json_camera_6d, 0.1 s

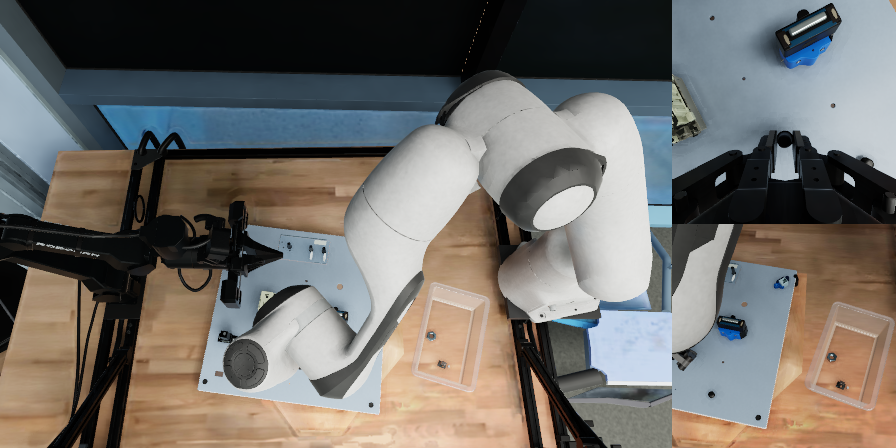R -80 258 973, 14 20 97, 81 54 -23, 15. Camera 1070, 1 -40 -92
{"arm": {"position": [-0.080, 0.258, 0.973], "rotation": [0.564, -0.822, 0.084, 0.814, 0.535, -0.226], "gripper": 0.015}}

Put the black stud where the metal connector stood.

{"arm": {"position": [-0.088, 0.260, 0.978], "rotation": [0.558, -0.825, 0.084, 0.818, 0.531, -0.223], "gripper": 0.000}}
